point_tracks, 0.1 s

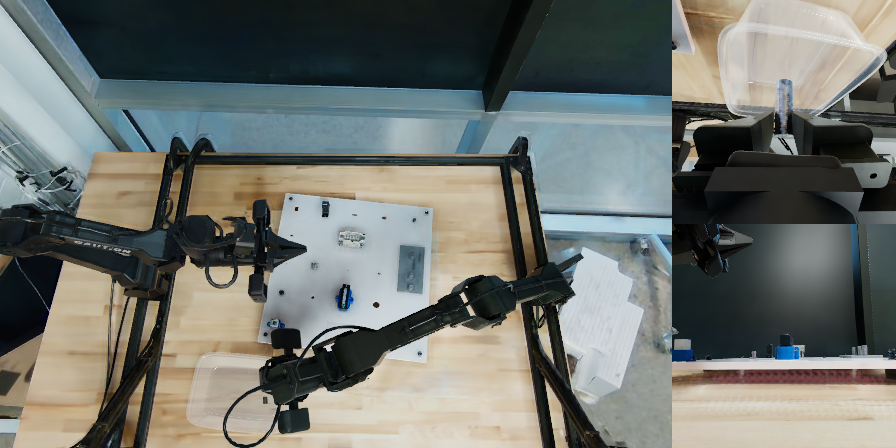R -137 321 889, -70 37 61, 14 91 -40, 16. Camera 1053, -1 -41 -91
0: (307.2, 374.5, 0.816)
1: (266.9, 375.4, 0.896)
2: (268.3, 394.1, 0.882)

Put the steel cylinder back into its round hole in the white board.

0: (307.2, 374.5, 0.816)
1: (267.2, 379.3, 0.893)
2: (268.0, 389.8, 0.885)
